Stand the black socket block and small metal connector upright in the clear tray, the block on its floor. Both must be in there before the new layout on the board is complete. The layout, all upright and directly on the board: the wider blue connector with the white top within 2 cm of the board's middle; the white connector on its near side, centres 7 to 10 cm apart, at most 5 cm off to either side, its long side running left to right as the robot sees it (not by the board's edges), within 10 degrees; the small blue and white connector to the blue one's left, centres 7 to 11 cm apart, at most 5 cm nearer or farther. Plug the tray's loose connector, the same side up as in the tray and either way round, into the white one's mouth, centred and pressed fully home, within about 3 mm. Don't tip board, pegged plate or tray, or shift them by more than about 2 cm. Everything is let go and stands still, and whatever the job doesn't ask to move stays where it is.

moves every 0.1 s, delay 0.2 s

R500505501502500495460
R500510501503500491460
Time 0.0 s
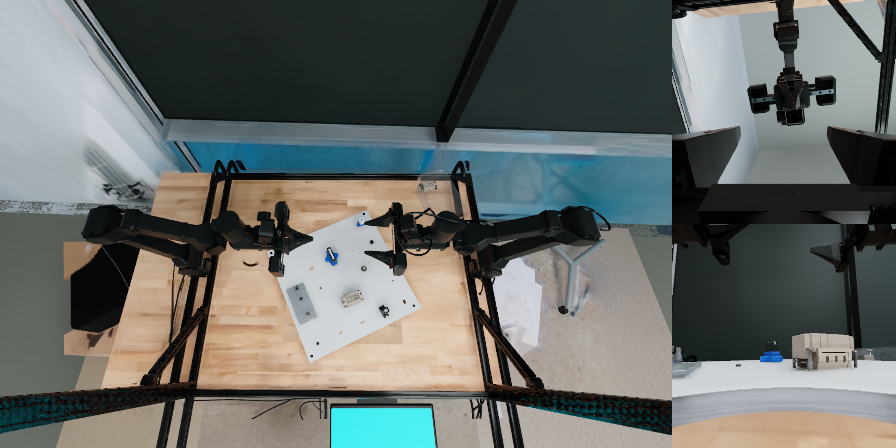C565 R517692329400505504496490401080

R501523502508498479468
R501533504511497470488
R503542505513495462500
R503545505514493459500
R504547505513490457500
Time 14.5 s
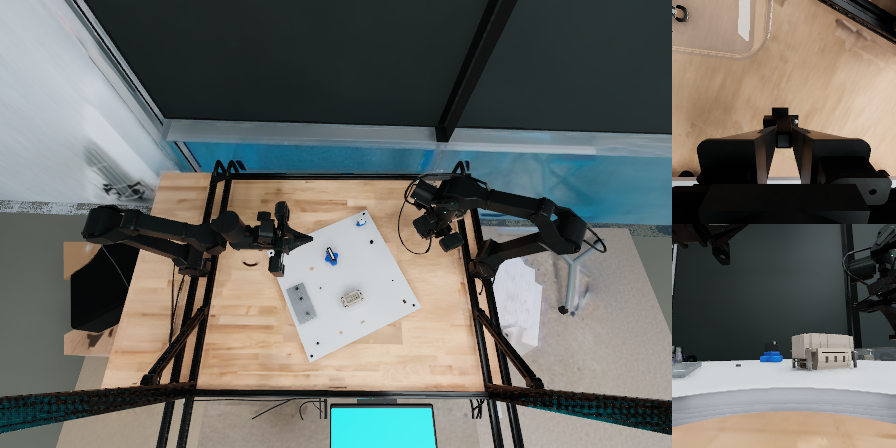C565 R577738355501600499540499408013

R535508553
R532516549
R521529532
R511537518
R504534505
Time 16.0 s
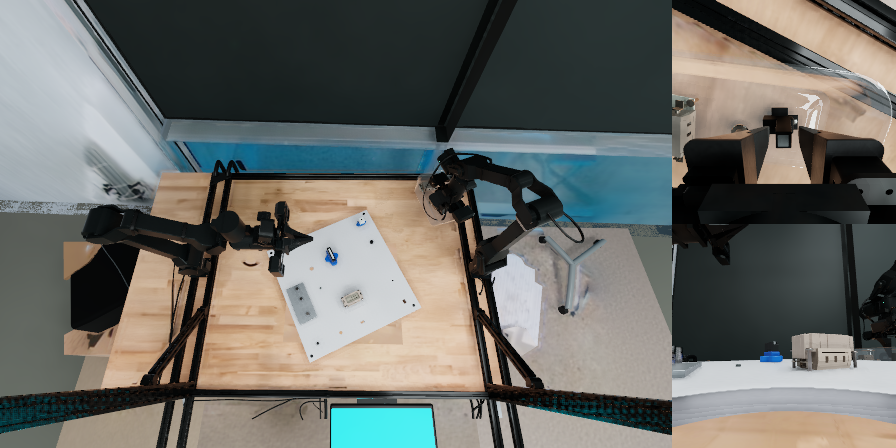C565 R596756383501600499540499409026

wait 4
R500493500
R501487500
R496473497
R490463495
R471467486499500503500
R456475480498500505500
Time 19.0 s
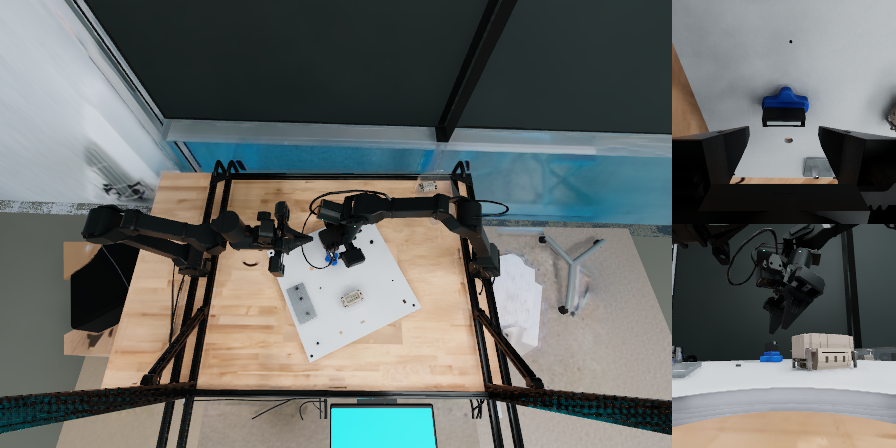C565 R498740338470594486541500409063

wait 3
R494504497
R489508494
R490516494
R494522498
R497519500
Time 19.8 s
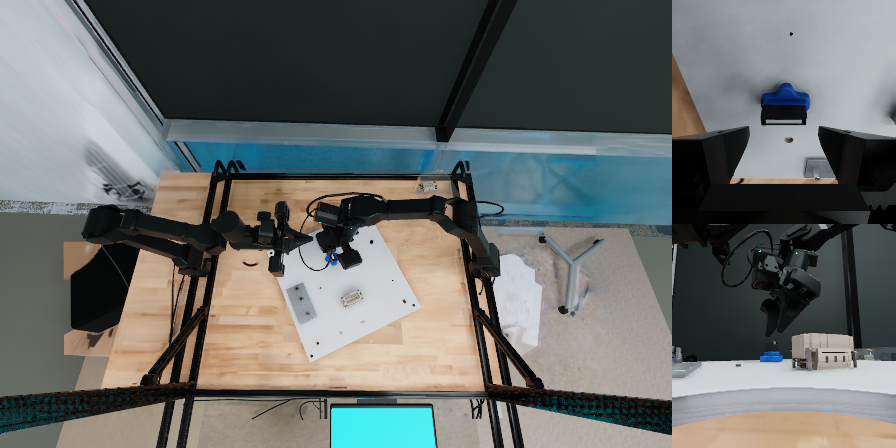C565 R495743337470594486541500409063

R499512500
R499504500500501501460
R500502500500500500460
R500501500500500500460
R500500500500500500460
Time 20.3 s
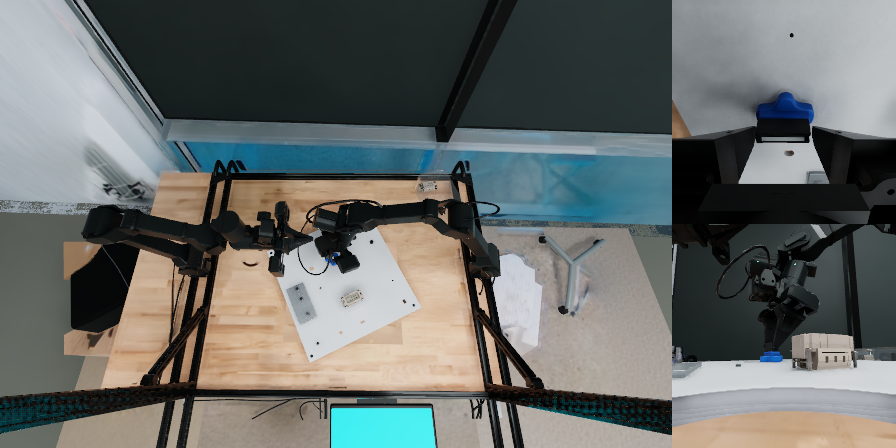C565 R494749337470594486540500409047

R500500500500500500460
R500500501500500500460
R500495500
R500488500
R500485500
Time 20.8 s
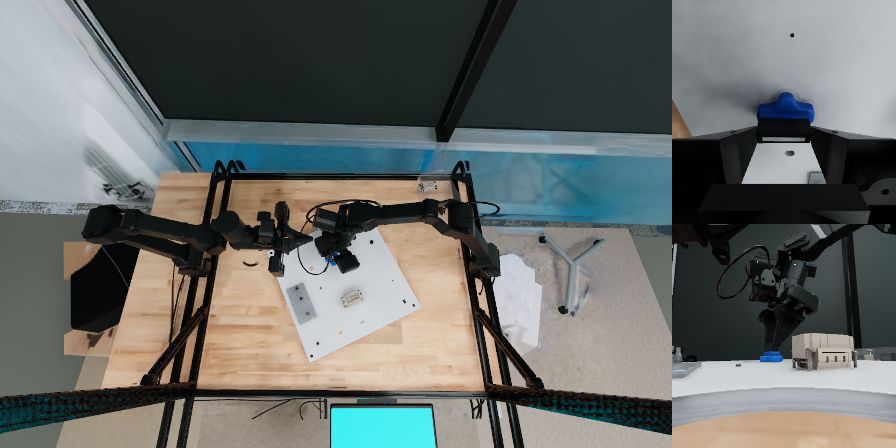C565 R494749337470594486540500409047

R501485500
R501492500
R500497500
hold
hold
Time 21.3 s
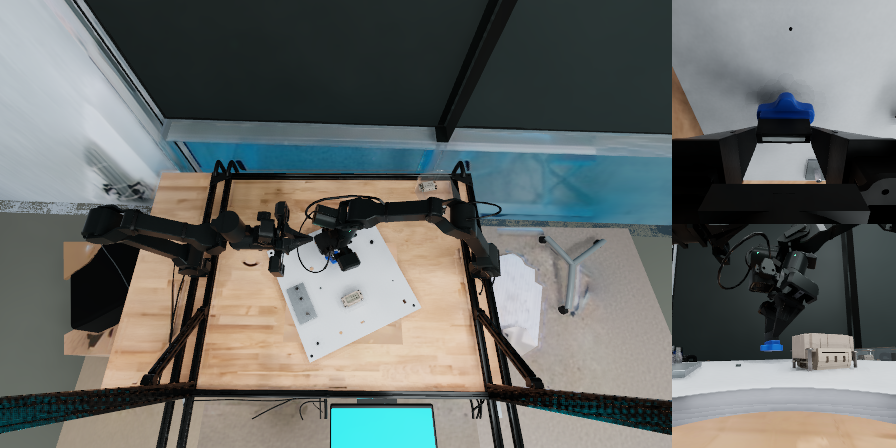C565 R495744337470594486540500409047

hold
R502500495
R504500489
R510501476
R515501466
R517506464
R515507466
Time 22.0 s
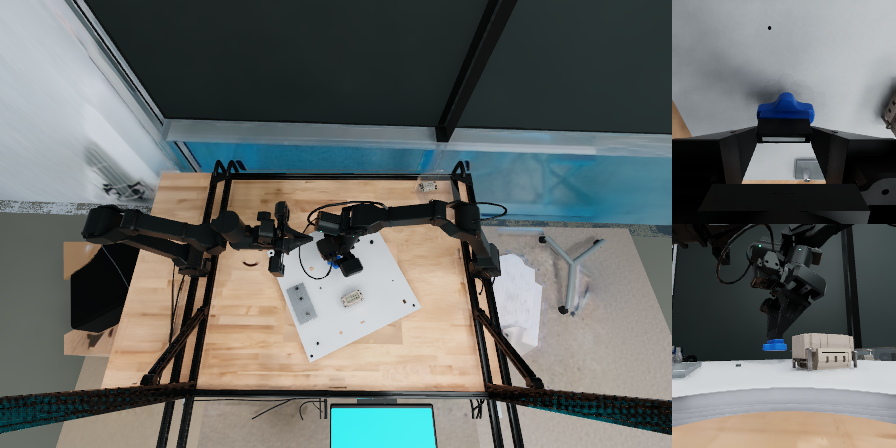C565 R498744328470594486541500409047

R510510479
R505512489
R501510498
R500507499
R500503500499500500515
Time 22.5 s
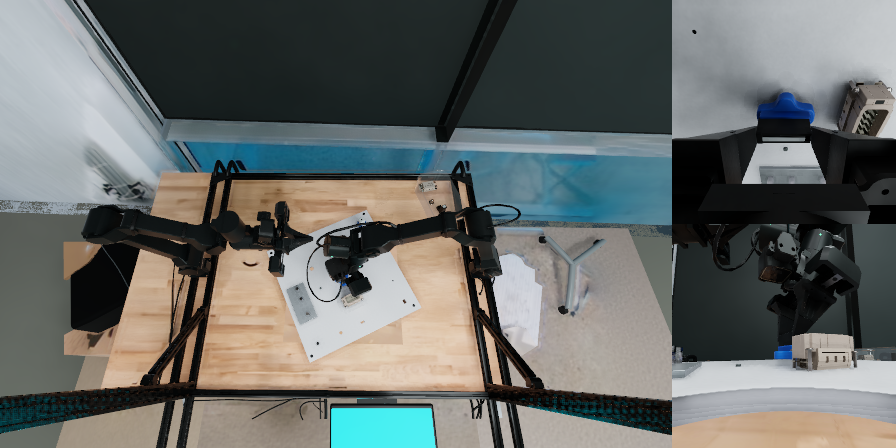C565 R502748319470594487541500409047

R500501500499500500515
R501501500500500499513
hold
hold
hold
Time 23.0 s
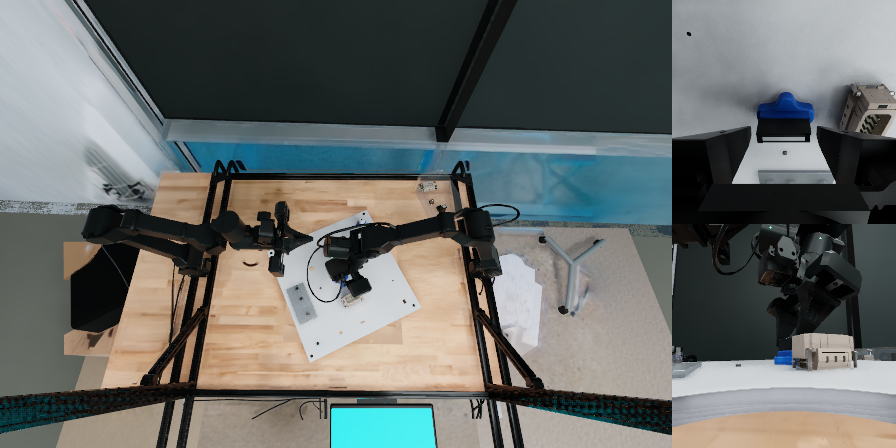C565 R502749319470594486541499409060

hold
R500493500
R500484500
R503477498501500498500
R507474496502500495500
R516482490507500485491
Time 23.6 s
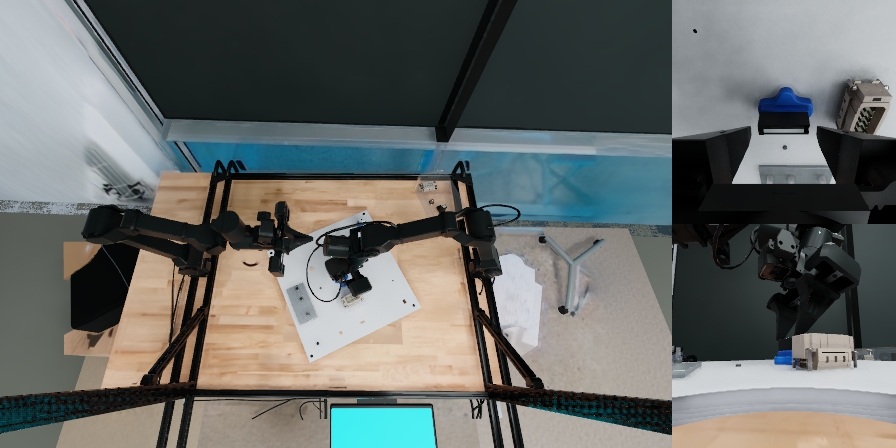C565 R503745319471595486541499409060

R525493485511500477491
R523499486510500479494
R515500491507500486500
R506500497503500493500
R503500500
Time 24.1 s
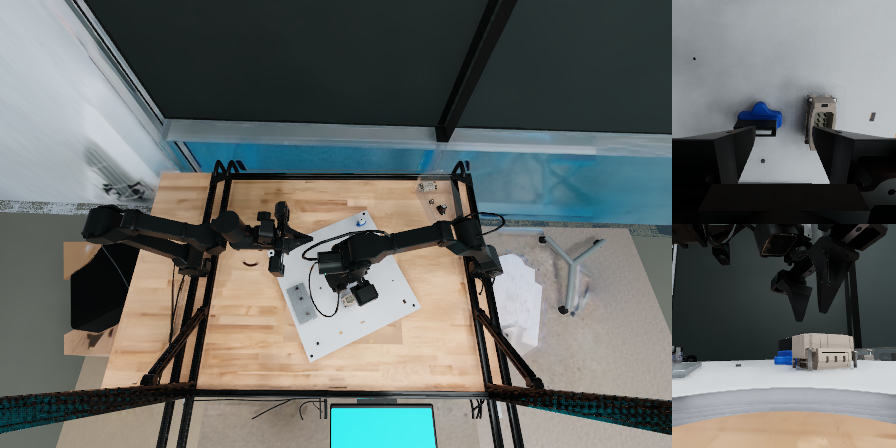C565 R511739313499600499541500409052

hold
hold
hold
hold
R500500492
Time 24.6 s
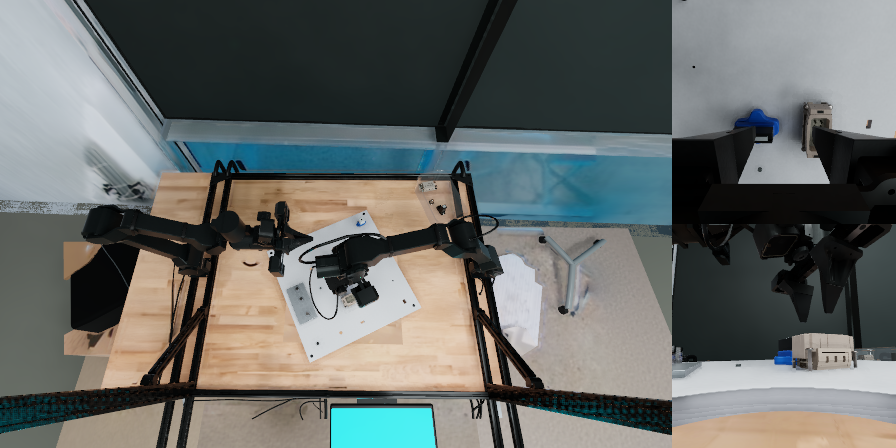C565 R512740313501600501541500409052

R499500485
R499502475
R499506468
R499518478
R499529490
R499530500
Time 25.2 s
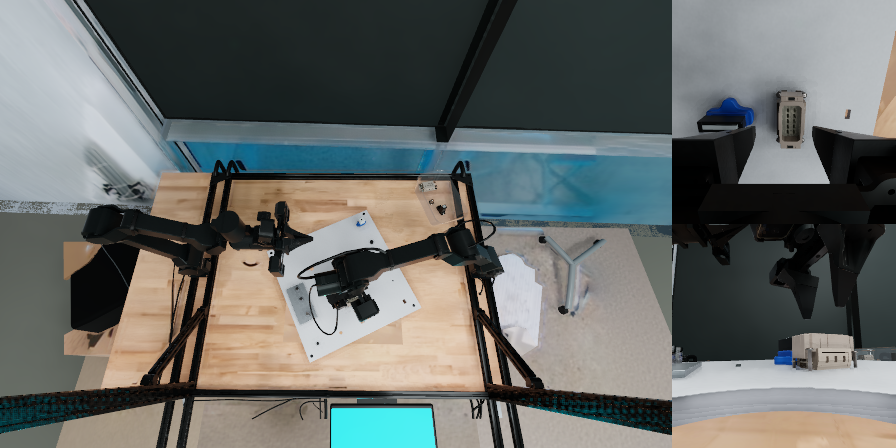C565 R512741302501600501541500409052

R500524500
R500514500
R500509500
R500504500500500500460
R500501500500500500460
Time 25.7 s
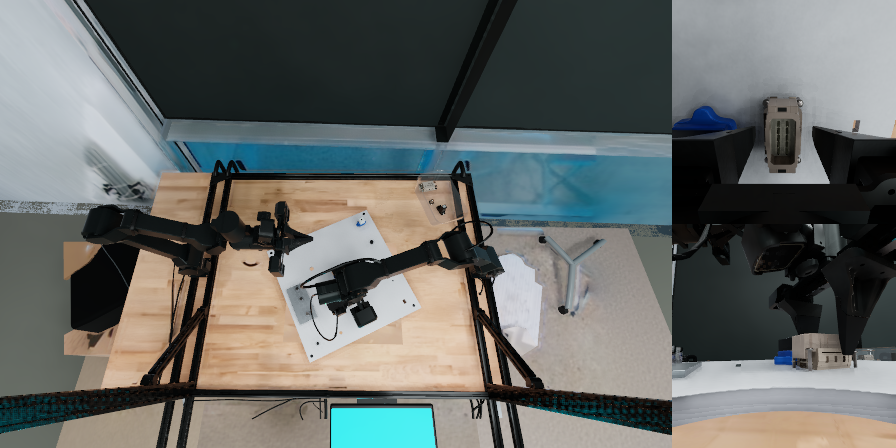C565 R512752301501600500541500409052

R500500500500500500461
R500500500500500500468
R500500500500500500468
R499500500500500501468
R500495500
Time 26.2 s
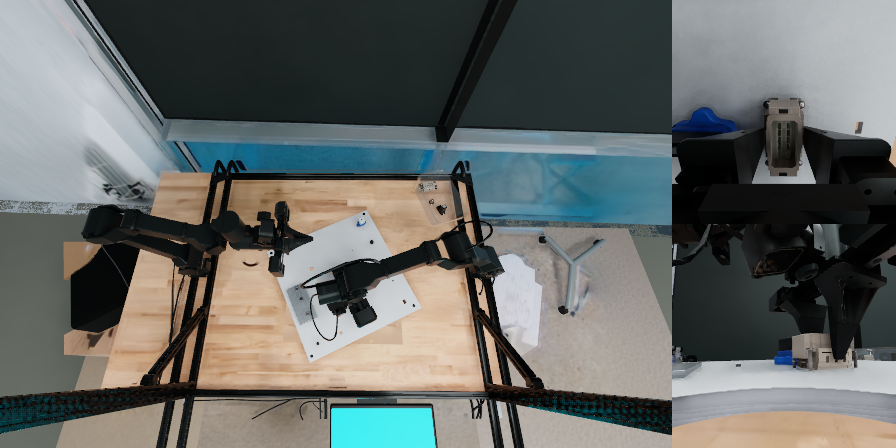C565 R512753302501600501541500409033

R500489500
R500485500
R499483499
R500491500
R500497500
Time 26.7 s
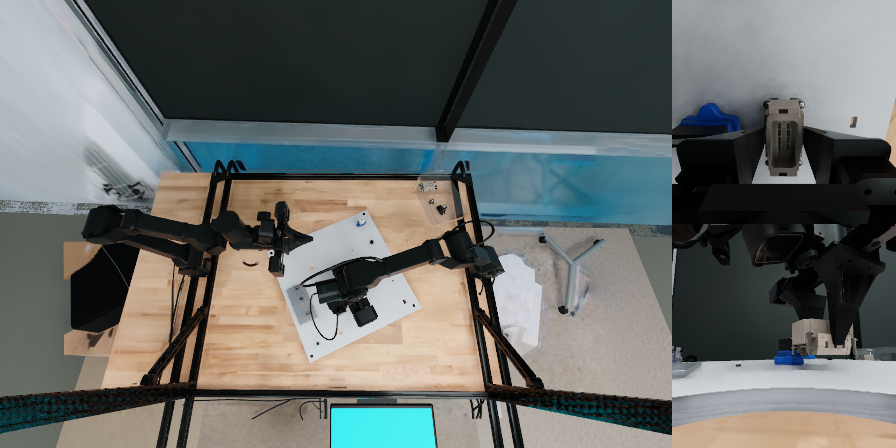C565 R512749302501600501541500409033

hold
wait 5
R502501502500496499490
R504501504500491499490
R507500510501481500490
R510500515501473500490
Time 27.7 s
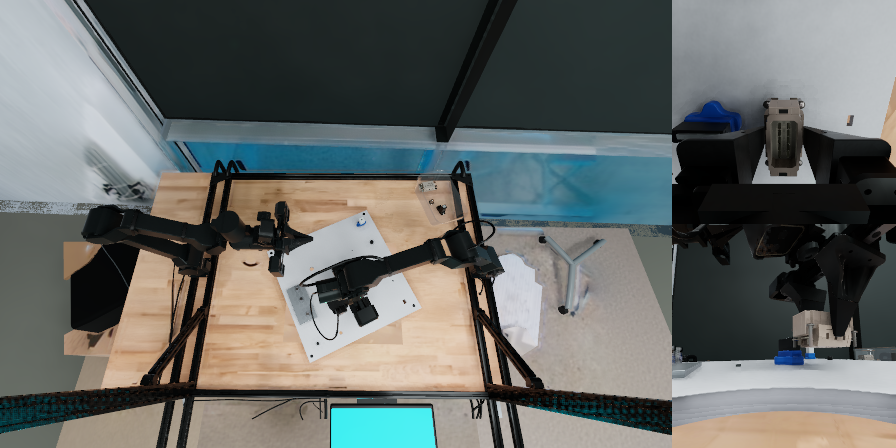C565 R512748302501600501544500410033

R514501519501465500490
R516501521501461500490
R517502521501459500490
R516503522501459501490
R513505520501464501490
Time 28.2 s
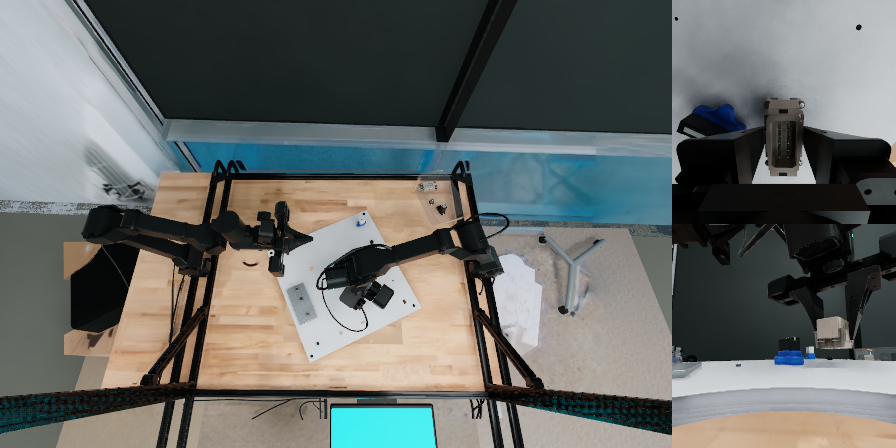C565 R518748310502600501584499446033

R512506516501469500490
R508508510500480500490
R504510506500488500490
R501509503500496500490
R500507501
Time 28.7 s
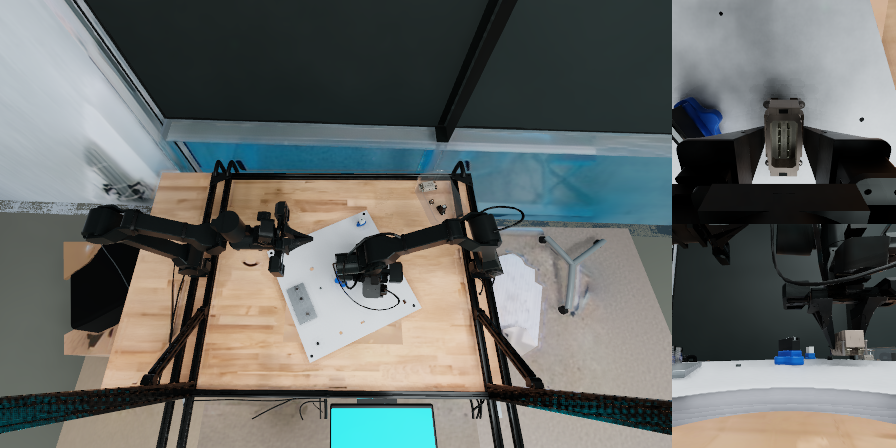C565 R524751318501600501600499495033

R500504500500500500515
R500501500500500500515
R500500500500500500513
hold
hold
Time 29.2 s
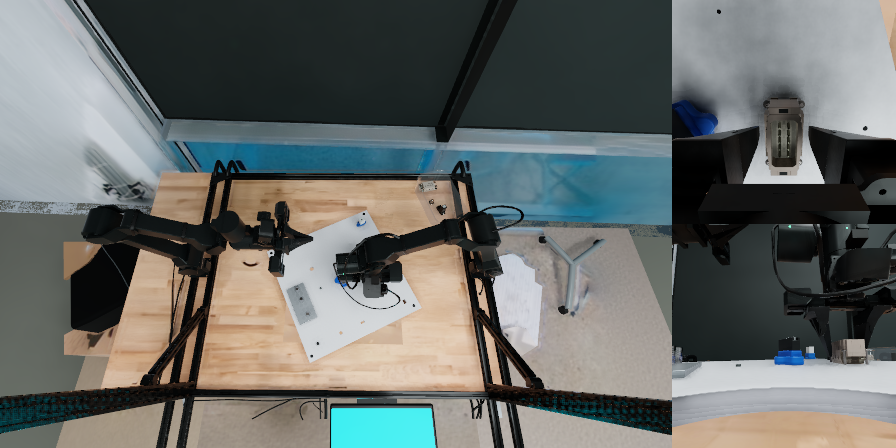C565 R524753318501600500600499497046

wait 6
R500492501
R499484501
R498475511500507502500
R499472522499514502500
R497481545497528504500
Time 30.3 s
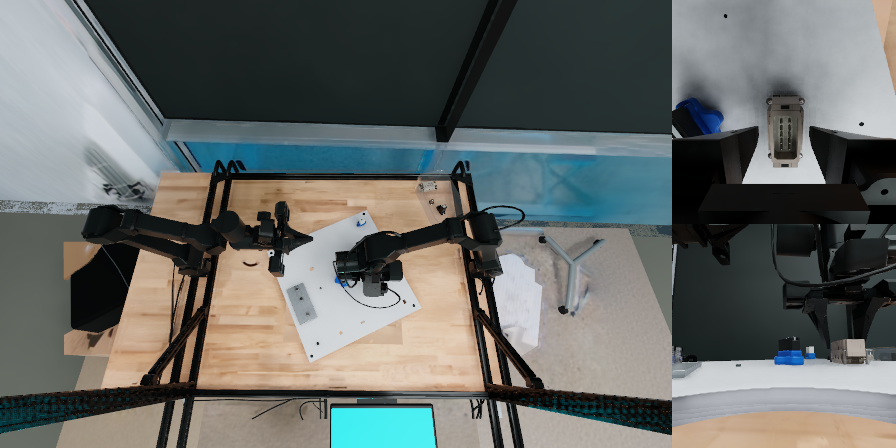C565 R524748319501600500600499495046

R495492561495539505500
R496499571494545505488
R496499572493546505488
R495499567492543504493
R495499562492539504500
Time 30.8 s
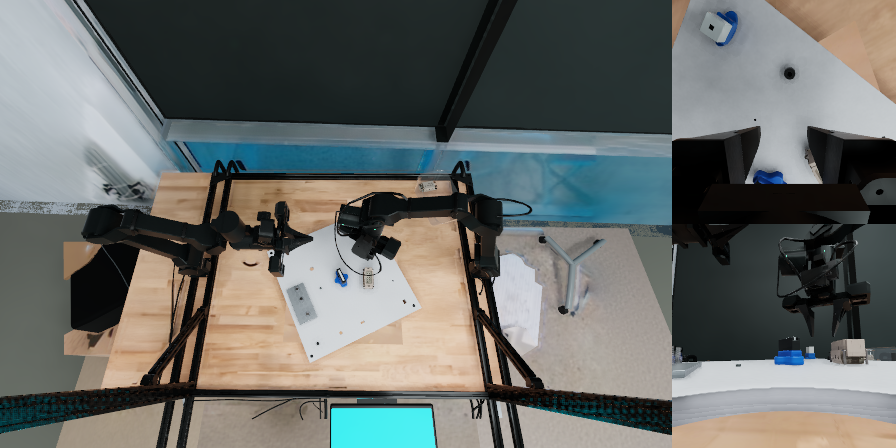C565 R522743345493600496581504441039

R497500543494527503500
R499500528496518502500
R499500511499507500500
R499499504
hold
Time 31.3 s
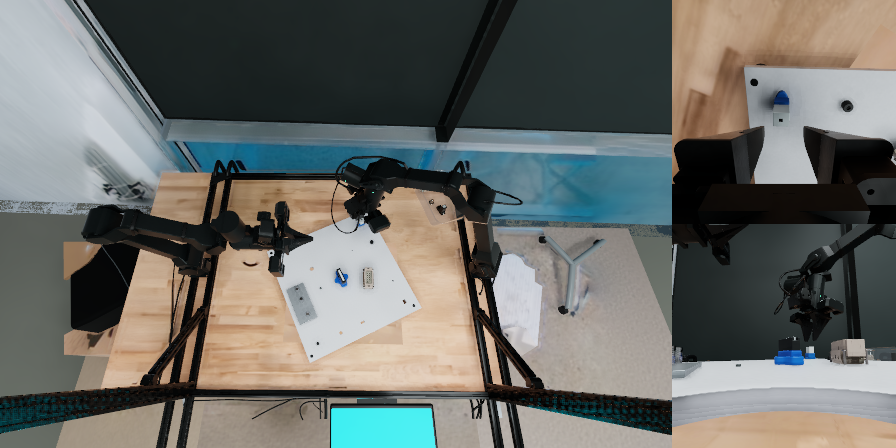C565 R521743369485599493540499408035

hold
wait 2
R500506499
R500512499
R500517499
R499517500
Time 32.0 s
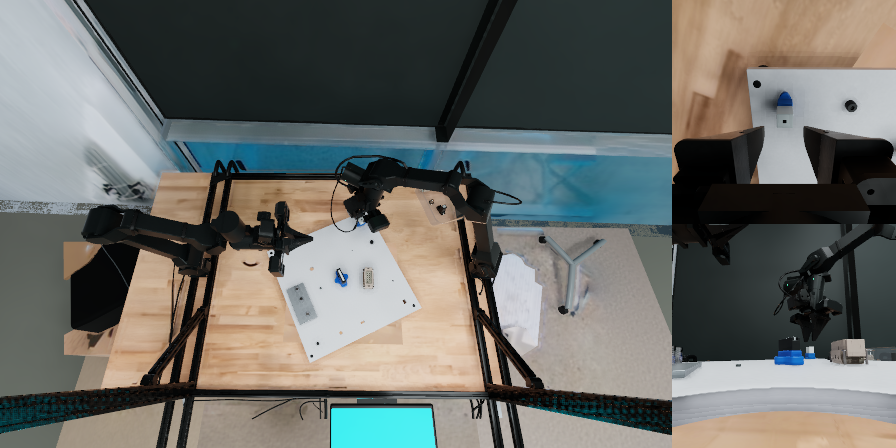C565 R521745368485599493541500409035

R500512500
R500507499
R500504499499500500465
R500501499499500500465
R500501500500500500478
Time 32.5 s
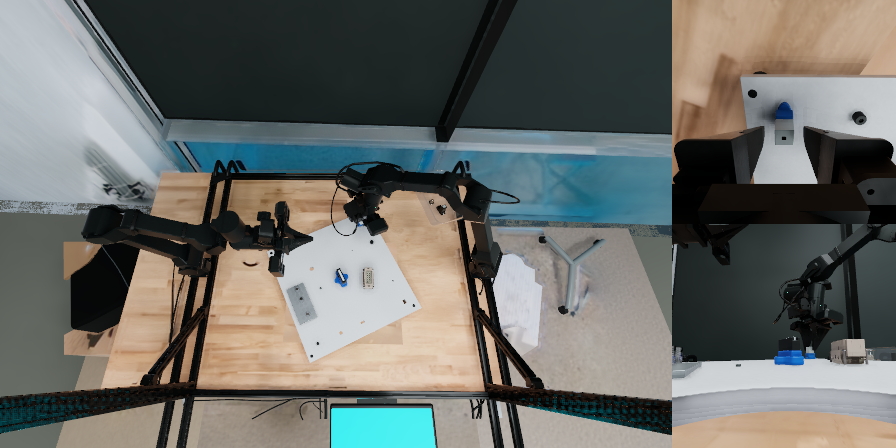C565 R521750368485599493541499409022

R500500500500500500485
R500500499500500500485
R500500500500500500485
R500494500
R500488500
R499476500
R501468499
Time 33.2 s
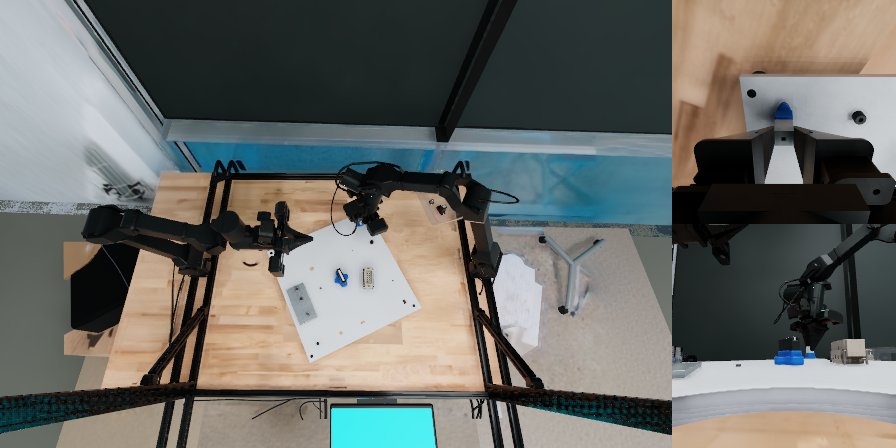C565 R521749368486599492541499409016

R500471500
R500480500
R500491500
R500498499
R500500500
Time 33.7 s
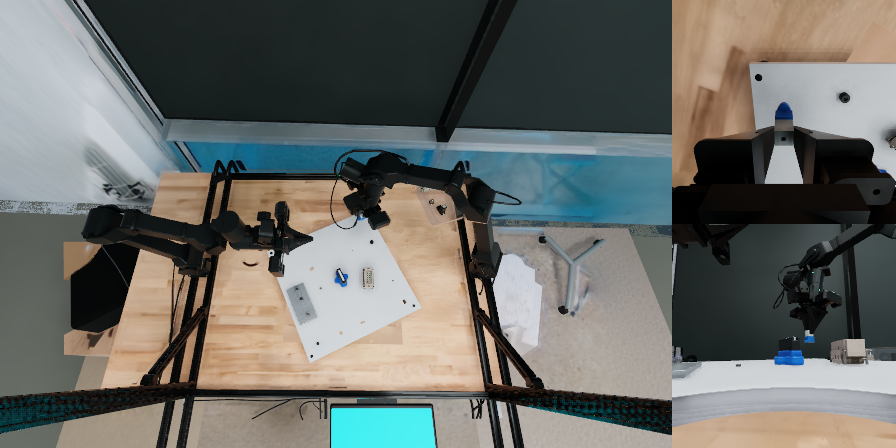C565 R521737368486599492541499409016

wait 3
R498499493
R496500487
R492500469
R489500456
R485500443
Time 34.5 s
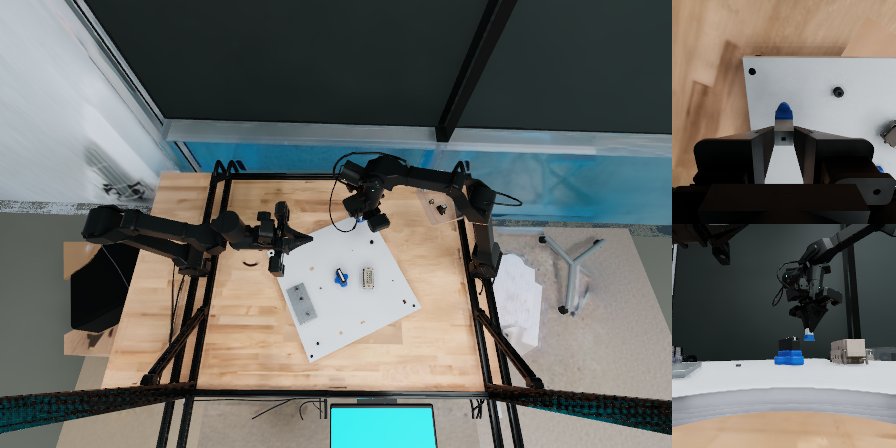C565 R520737363485599493541499409016

R484500439
R484499436499501501490
R484500435
R483500435
R483499435
